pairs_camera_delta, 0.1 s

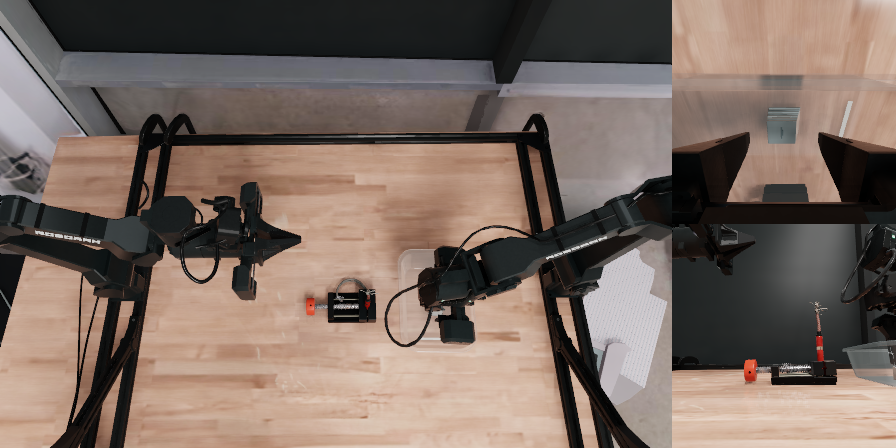R 210 163 994, -25 40 88, -1 91 -41, 62. Camera 1012, 0 -41 -91

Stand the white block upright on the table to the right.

position x=-2 y=+9 z=+17 rotation rx=-0.1 ry=+2.6 rz=-1.3 grip=-4
